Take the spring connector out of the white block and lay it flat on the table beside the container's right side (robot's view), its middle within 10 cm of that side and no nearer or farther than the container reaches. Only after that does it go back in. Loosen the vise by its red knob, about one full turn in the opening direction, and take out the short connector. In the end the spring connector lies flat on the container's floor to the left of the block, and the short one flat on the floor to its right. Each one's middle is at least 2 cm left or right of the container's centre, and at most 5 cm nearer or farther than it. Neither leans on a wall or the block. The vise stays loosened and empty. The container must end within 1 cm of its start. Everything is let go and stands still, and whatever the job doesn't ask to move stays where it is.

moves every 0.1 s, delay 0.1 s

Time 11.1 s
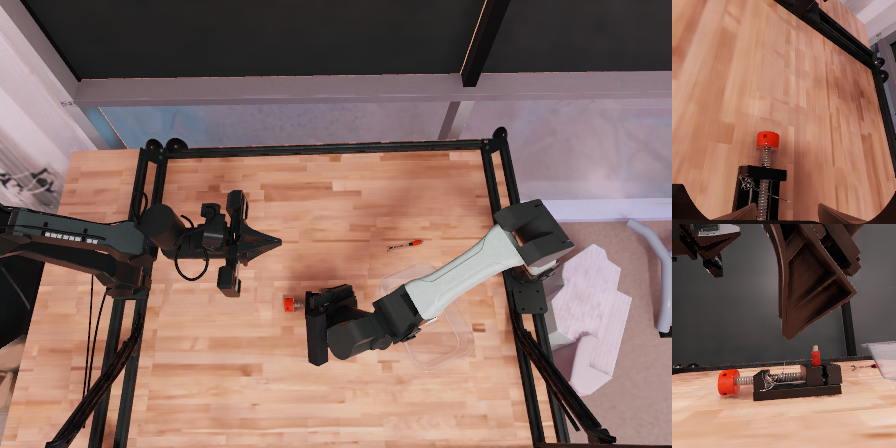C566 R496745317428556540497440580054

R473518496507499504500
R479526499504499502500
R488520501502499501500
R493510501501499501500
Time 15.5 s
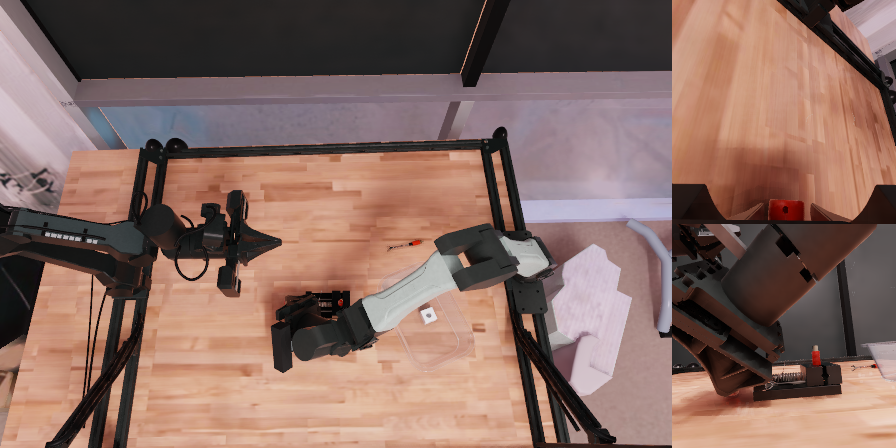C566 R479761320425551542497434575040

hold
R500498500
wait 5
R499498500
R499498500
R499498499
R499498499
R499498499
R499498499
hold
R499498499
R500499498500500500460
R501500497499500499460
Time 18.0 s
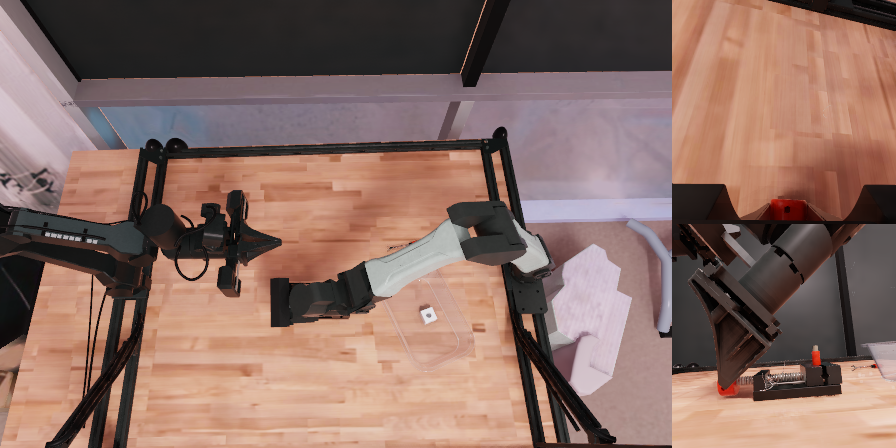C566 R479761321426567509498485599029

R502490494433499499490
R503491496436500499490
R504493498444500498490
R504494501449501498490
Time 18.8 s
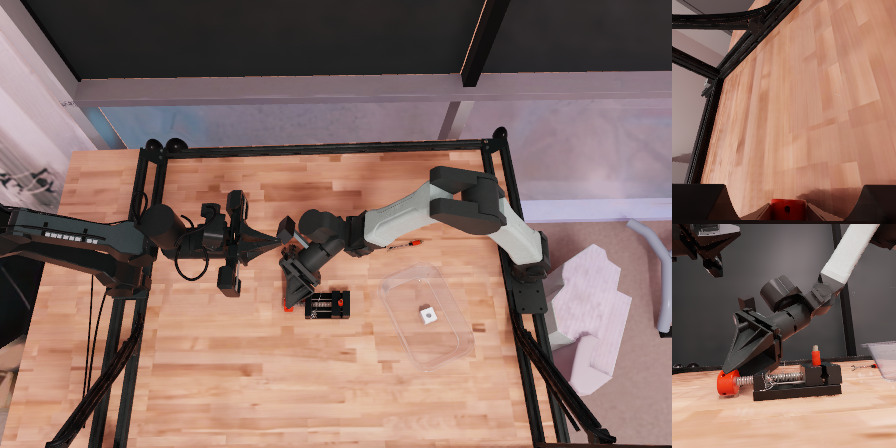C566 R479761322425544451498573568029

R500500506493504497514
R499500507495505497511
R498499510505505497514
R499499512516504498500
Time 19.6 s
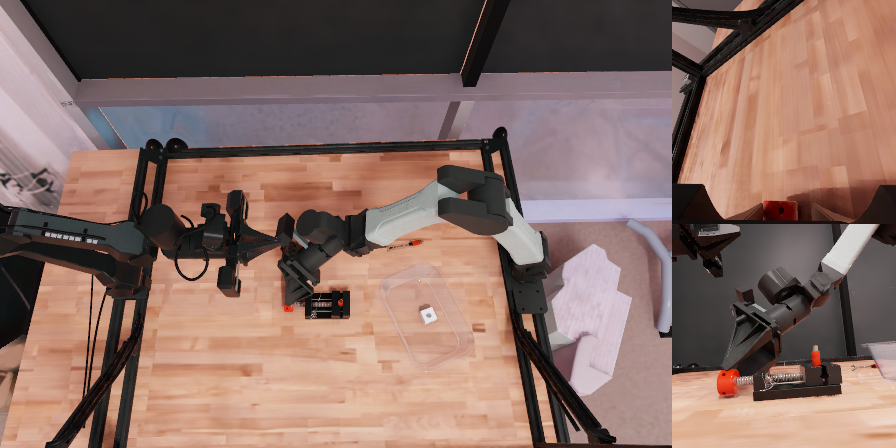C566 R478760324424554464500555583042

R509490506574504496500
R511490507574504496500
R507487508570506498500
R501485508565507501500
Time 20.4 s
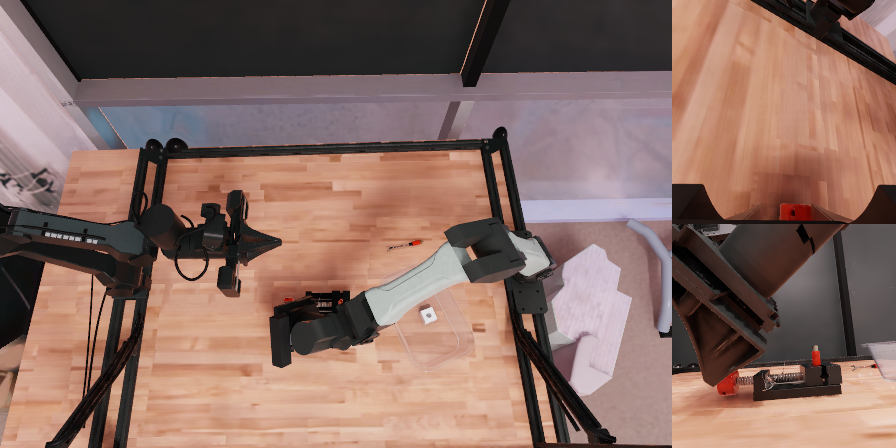C566 R478759316424556533495445583042

R498502514511504502500
R499503510504503501500
R499503507
R500503507
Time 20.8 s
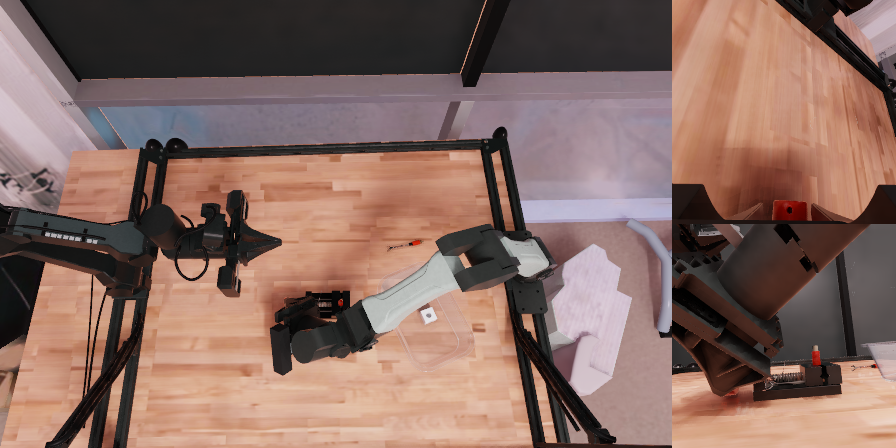C566 R478760319425552540496435576042

R501503505
R501503504
R501504504
R501503504
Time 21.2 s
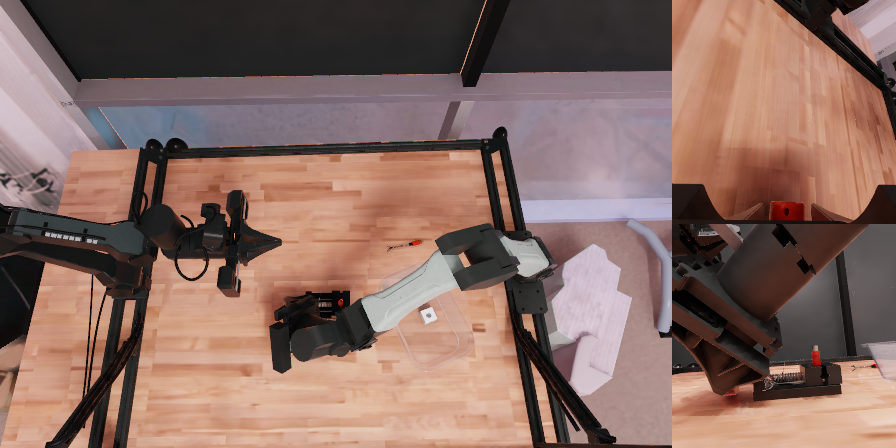C566 R478760319425552540497436576042

R501504503
R502504503
R502504502
R501502502
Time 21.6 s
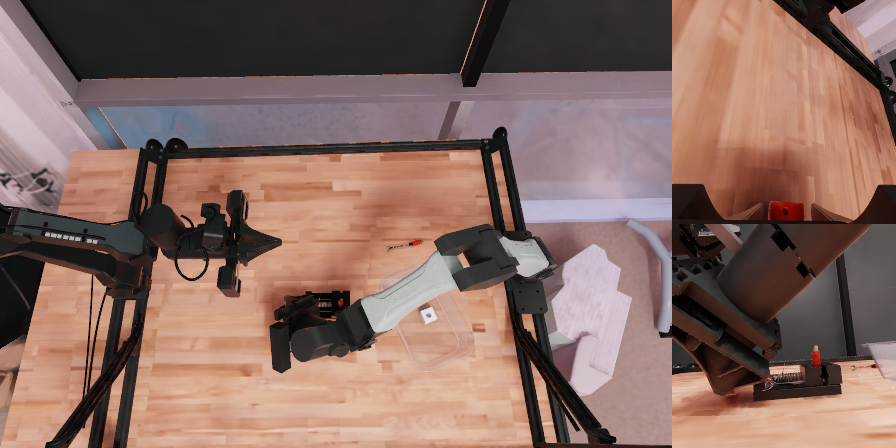C566 R478760320425551542498435576042

hold
hold
hold
R502502498500499499460
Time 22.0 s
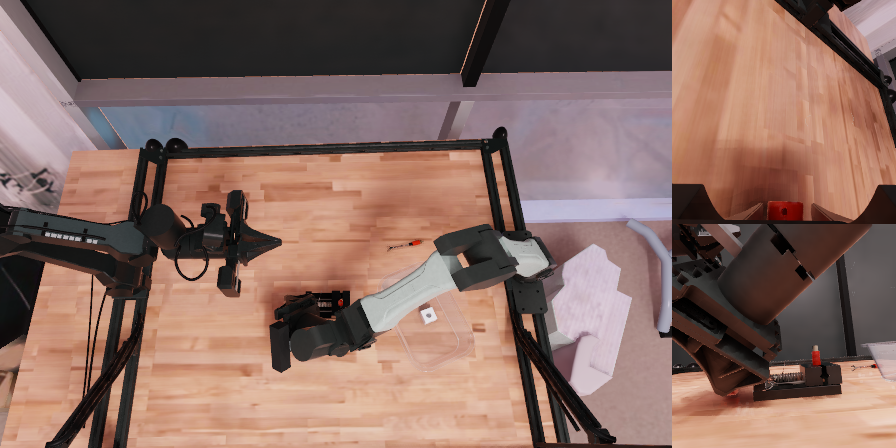C566 R478760320425551542498435576042

R502503497500499499460
R503503497492499498470
R503503496483499498472
R502500494468498498472
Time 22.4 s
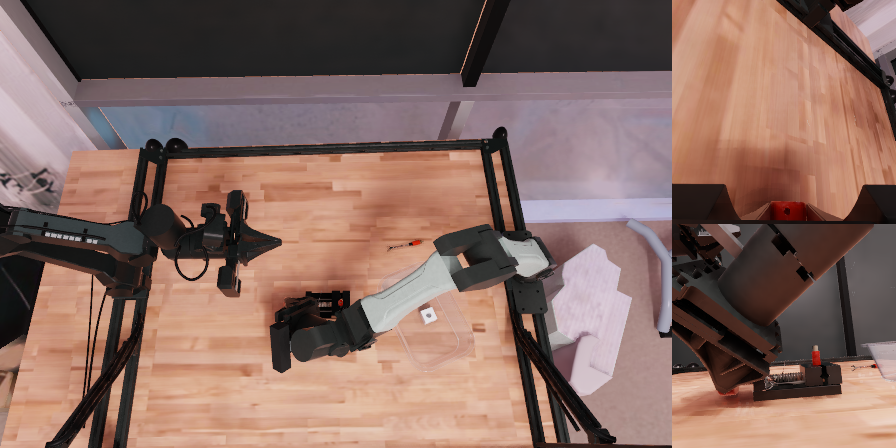C566 R478761320425551542498435576029

R501496492454499499472
R500492490442498499490
R499488490435497500490
R500489491431497499490
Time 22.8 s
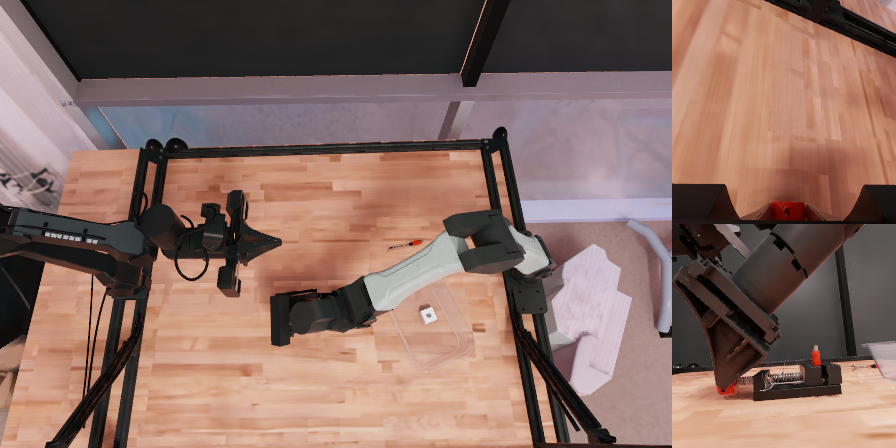C566 R478761321425562521498467594029

R502491491429497498490
R504492494432497497490
R505493496435498497490
R505494497442499497490
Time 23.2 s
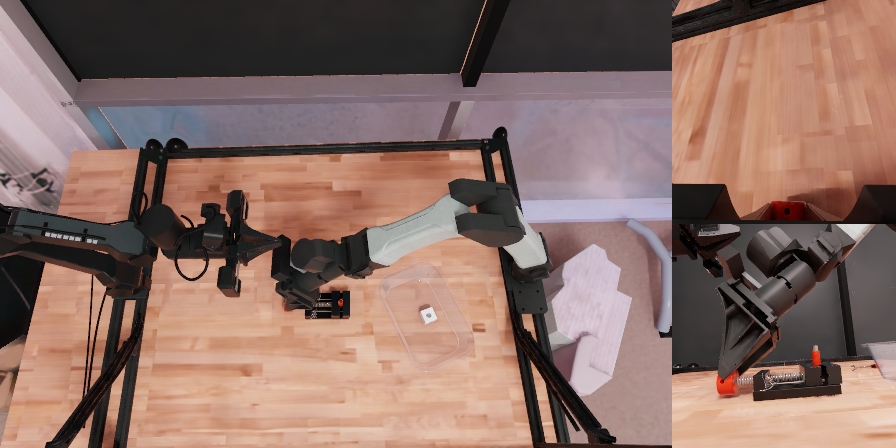C566 R478761321425562478499533594029

R505496499448499497490
R504498501462500497490
R502500502474502497490
R502500502485502497490
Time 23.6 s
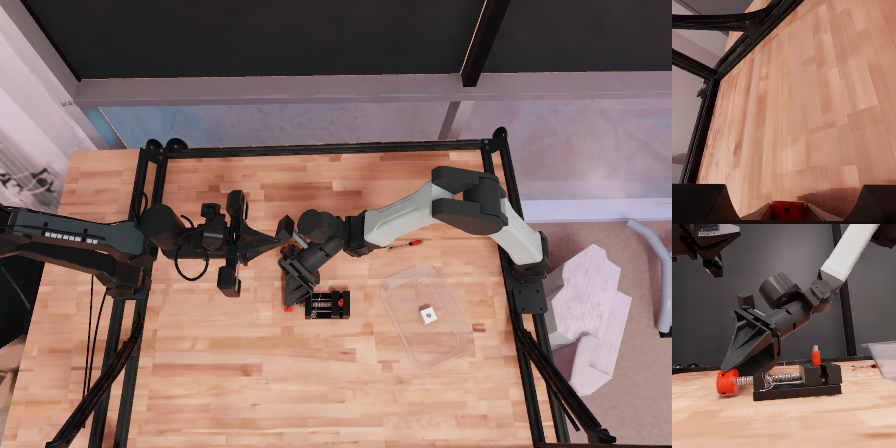C566 R478761322424545453499572570029

R502500502491502497490
R501501503495502497514
R500501504496503496511
R500500508506503497514
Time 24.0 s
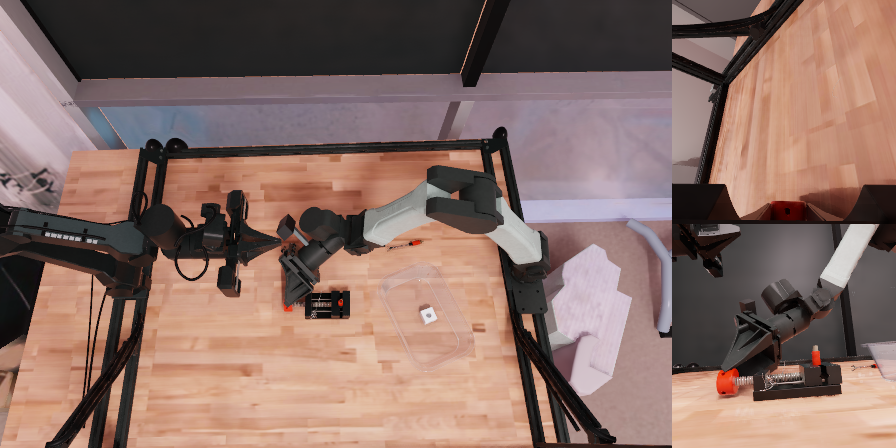C566 R478761322424541450499576565035

R500498510517503497500
R502495511535502497505
R504491515551504496500
R505488516564505496500
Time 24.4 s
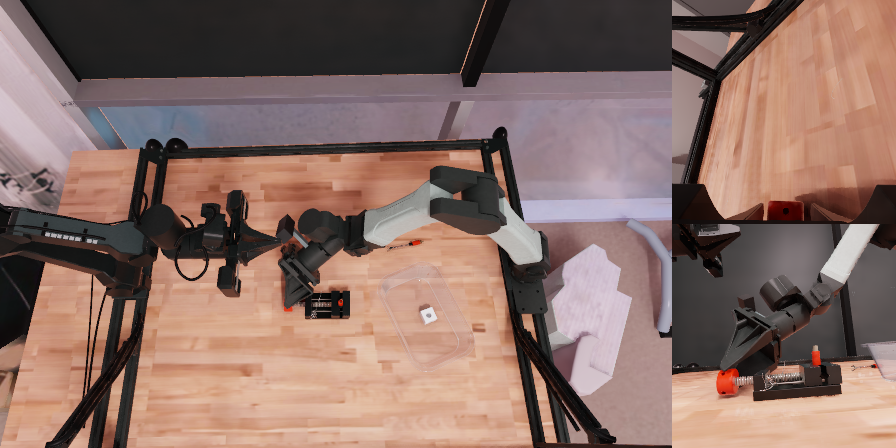C566 R478761323424548456499566575043

R508486515571505496500
R509484508574503496500
R511483505574503495500
R505477502568503499500
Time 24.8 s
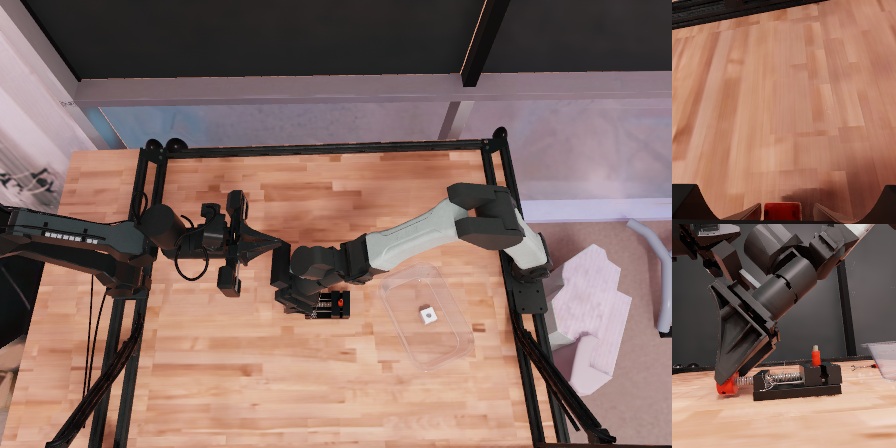C566 R478762321425566495500507600045

R498474502564504502500
R499489506553504501494
R504502508545504498494
R505505512532503497495
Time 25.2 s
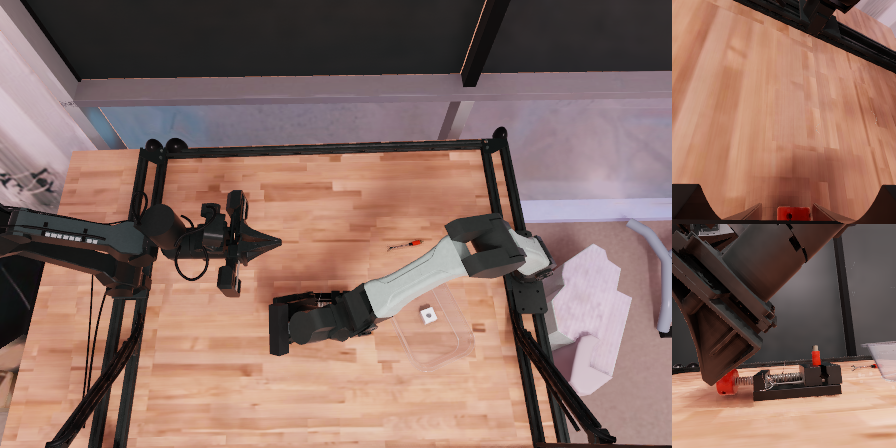C566 R478758317424557531499451587040

R500503511521502499500
R499501510510501499500
R497499505502500500500
R497497502
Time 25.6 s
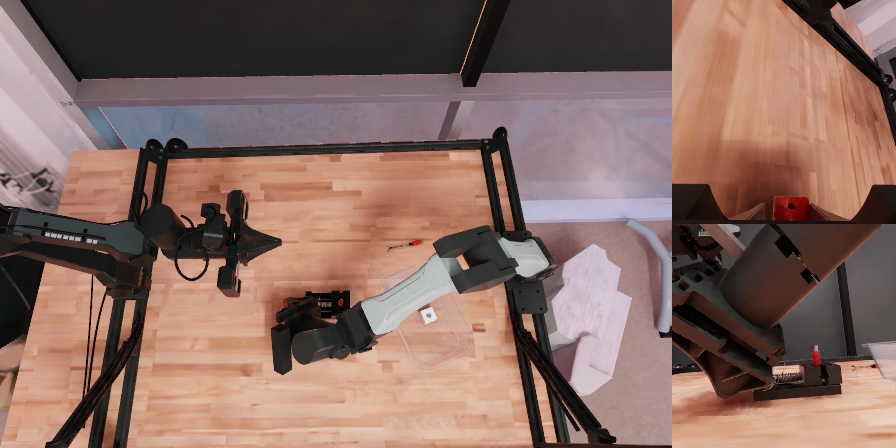C566 R479761320426551543498434575039

R497497500
R498497498
R498497496
R498497496
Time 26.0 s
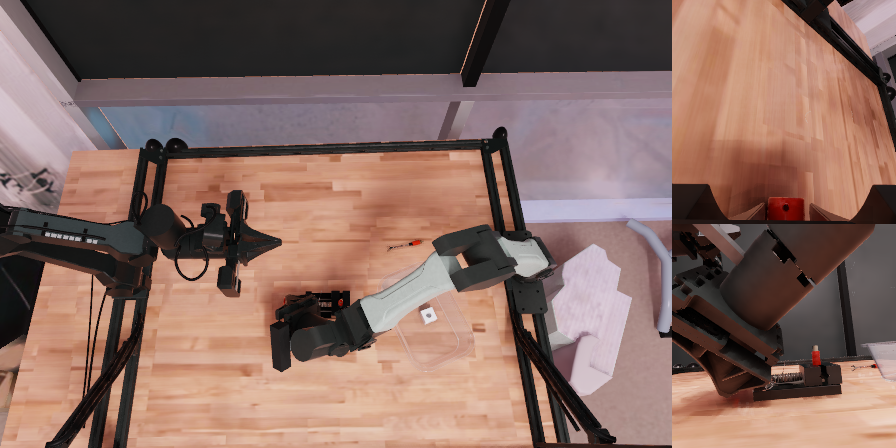C566 R479761321426551544498434575039

R498497496
R498497496
R498497496
R498497496
R498497496
R498497496
R498497497
R498497497
R498497497
R498497497
R498497498
R498497498
R498497499
R498497499
R498497499
R499497499
R500497500
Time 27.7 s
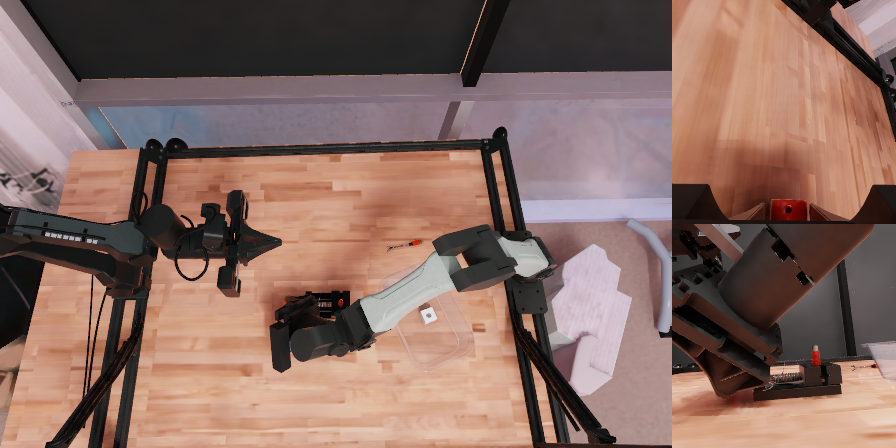C566 R478762321426552542497434575039

R500498501
R500498502
R500498501
R501499500500500500461
R502500499500499499461
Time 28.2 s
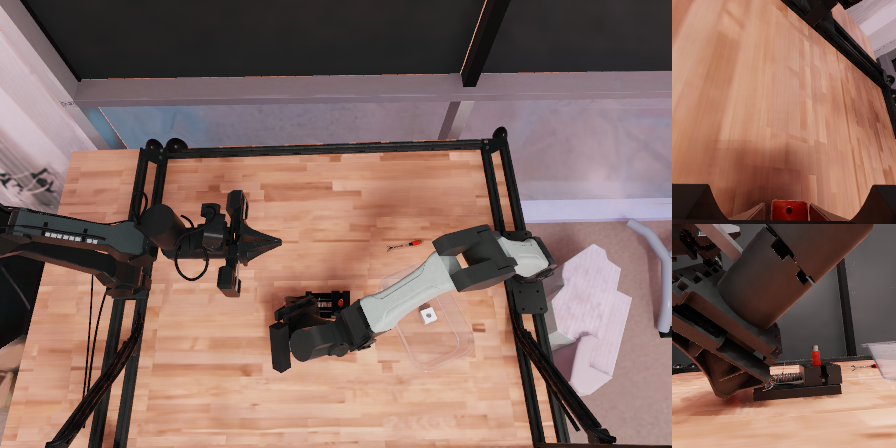C566 R478761320425552542497435576034

R502501498491499499471
R503502497483499498471
R502498493468499499471
R501495491456499500490
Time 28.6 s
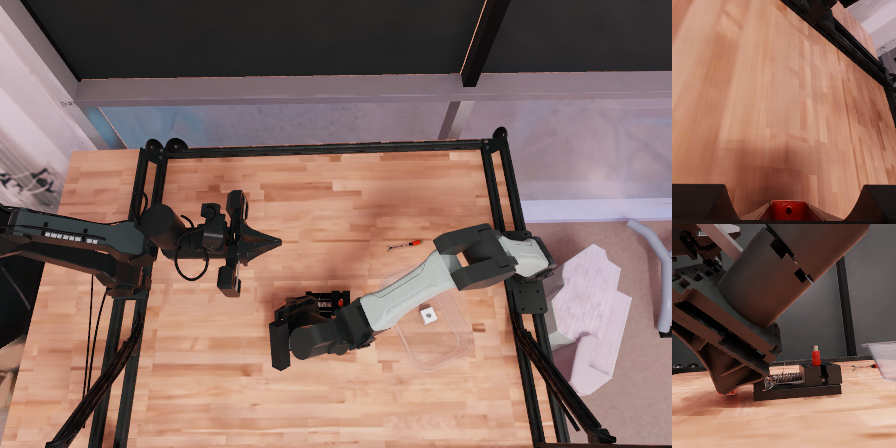C566 R478761321426554540497439579029

R500491490444498501490
R499486489438497502490
R500488491433498501490
R502489491432498500490
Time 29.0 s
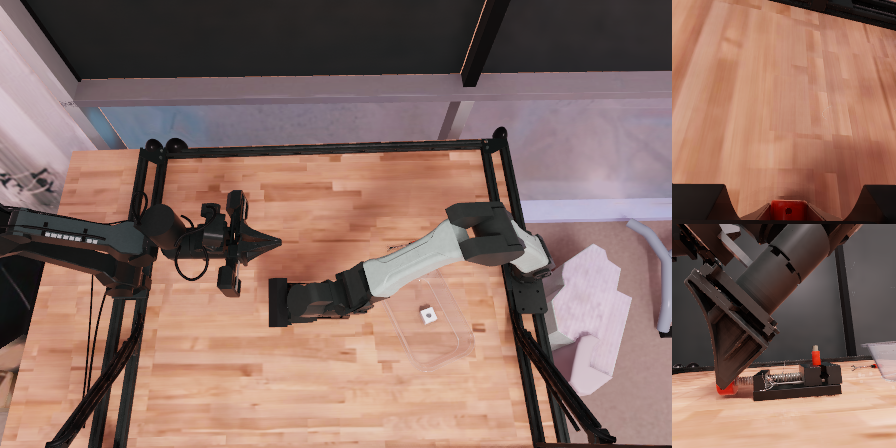C566 R478761321426567509498484599029

R503490494433498500490
R504491496436499500490
R505493499442500499490
R505495502447501498490
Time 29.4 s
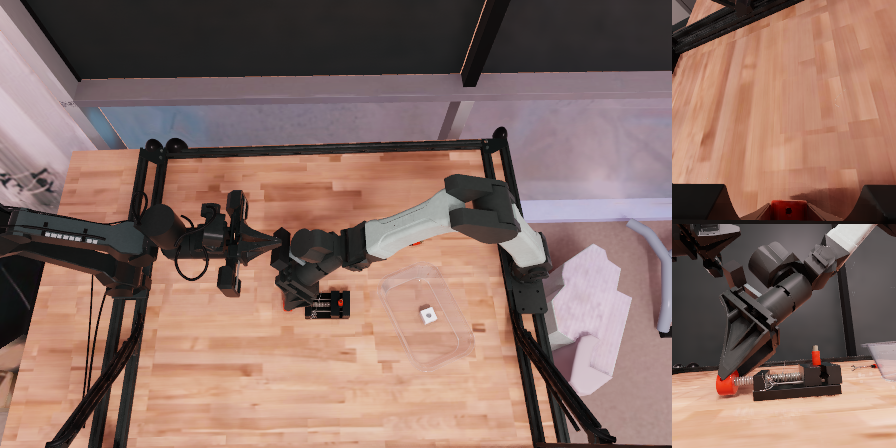C566 R478761321426559469499545589029

R503497503460502498490
R502499505472504498490
R502499505483504498490
R501499505488504498490
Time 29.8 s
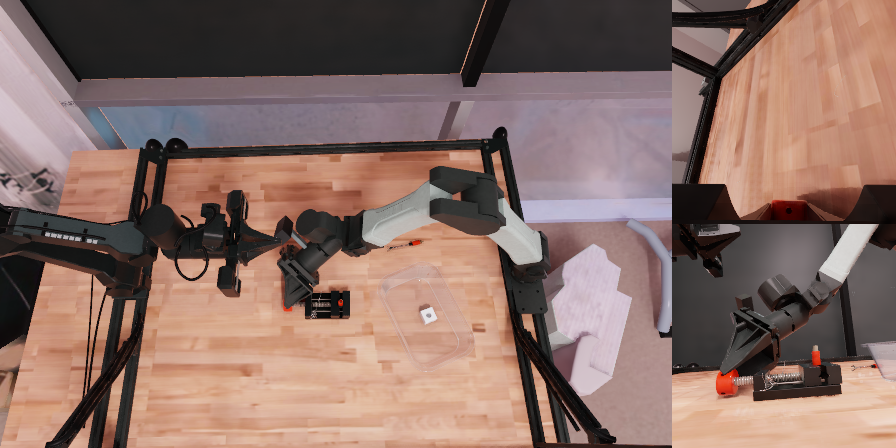C566 R478761322425545452499572569029

R501500506491504498514
R500501507493505498511
R500499510503505498514
R501501513515503499500
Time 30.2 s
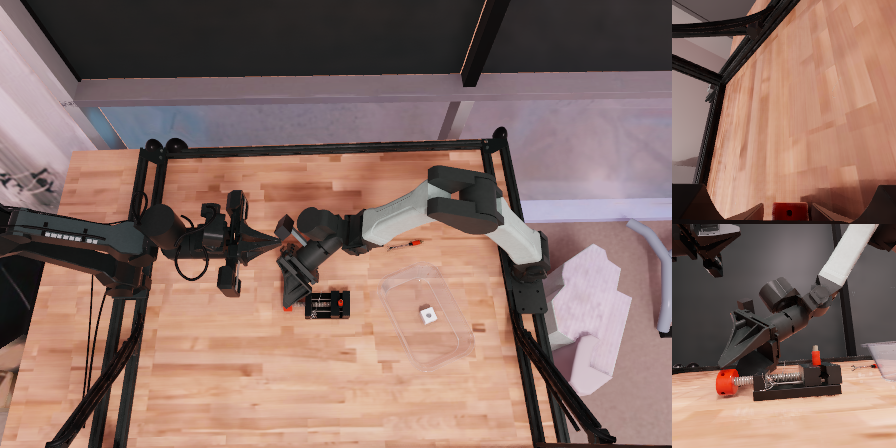C566 R477760322424543451500575566041

R504499514534503498500
R506493515549503497500
R508490511562503496500
R511492508570503495500
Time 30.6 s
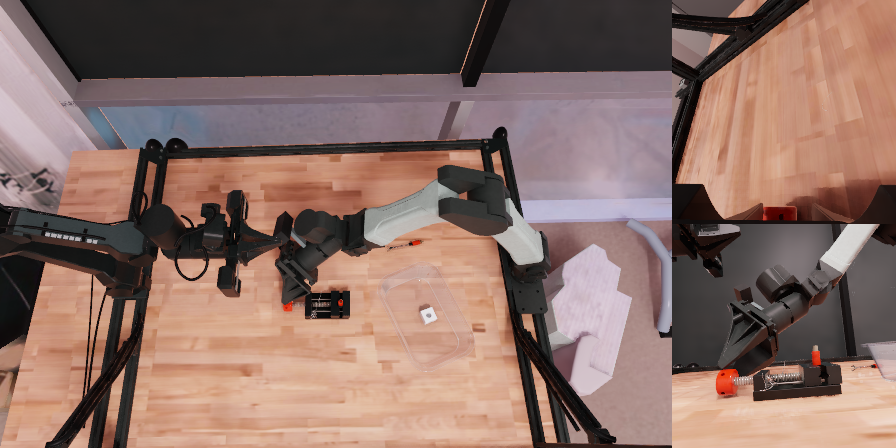C566 R476759325423554466501554584042

R515499507573504494500
R519506511574505492500
R516507515571507493500
R509504517567508497500
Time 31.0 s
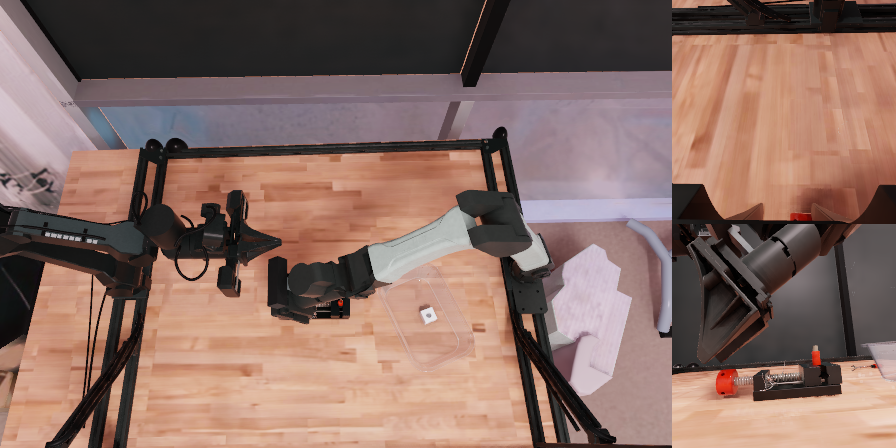C566 R476753316421562501497494600042

R508516520558508496500
R513529522550508493500
R512532525537507493500
R508526525526505495500
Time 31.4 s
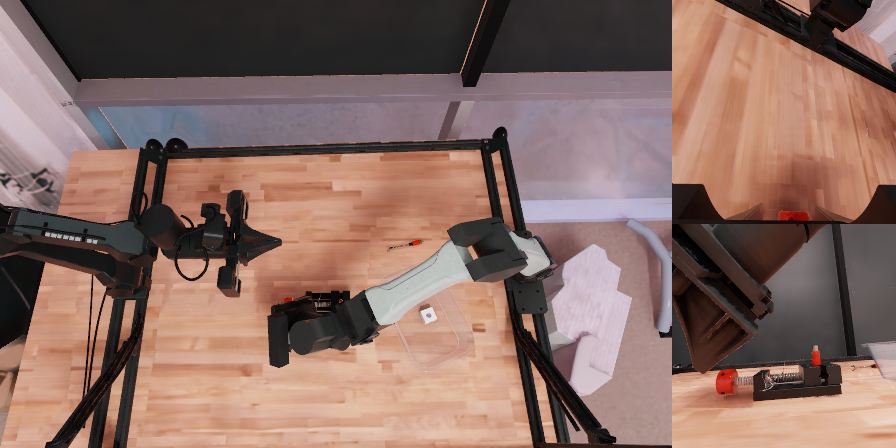C566 R477755315422554532498446584042

R503515520514504498500
R502511513506502499500
R504513510503502498500
R506515510503502497500
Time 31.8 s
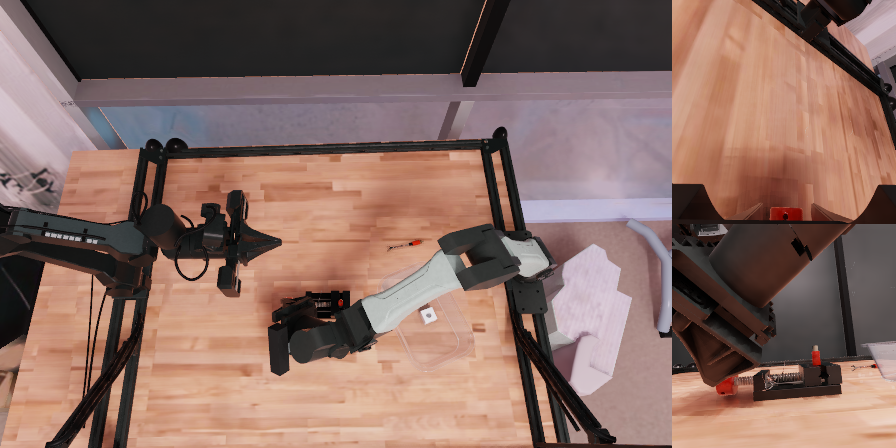C566 R477757318423550539498437577042

R506515511504502497500
R506515511504502497500
R507516511504502496500
R507516511504502496500
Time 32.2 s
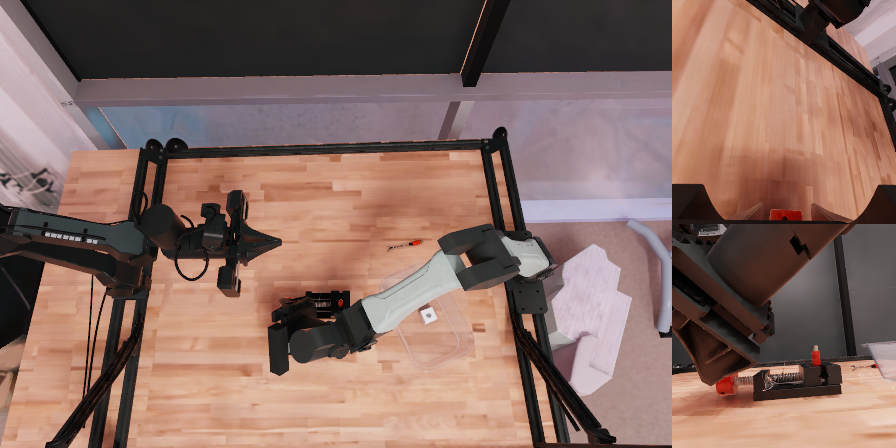C566 R476757318422550539499437577042

R508516511504502496500
R507515509503502496500
R505512506502501497500
R502506502
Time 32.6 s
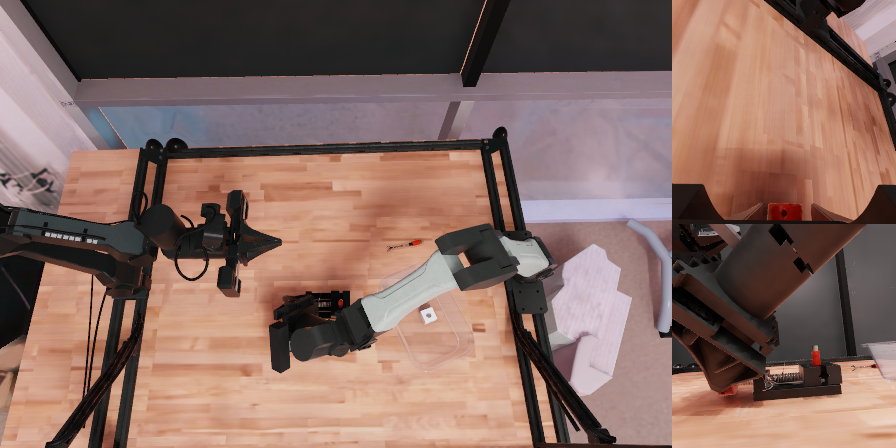C566 R478760320424551541498435576042

hold
hold
R500498499
R500498499
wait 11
R500499498500499500460
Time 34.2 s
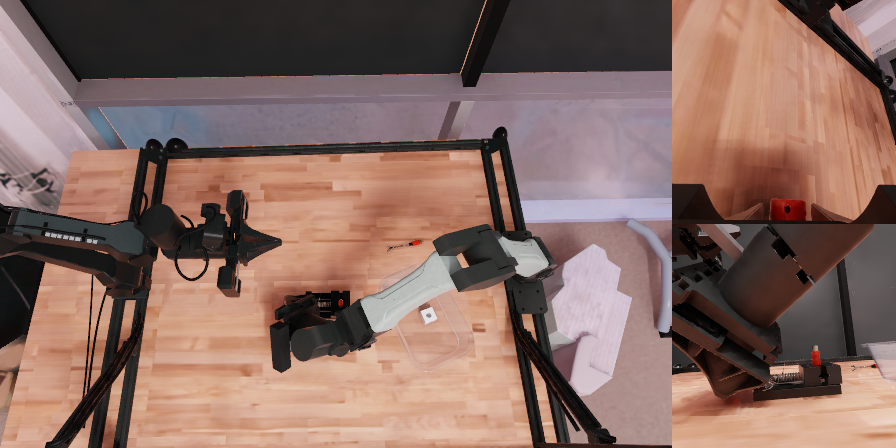C566 R478761321425551542498434575042

R501500497500499499460
R501501496491499498470
R502501495483499498471
R500498492468498498471
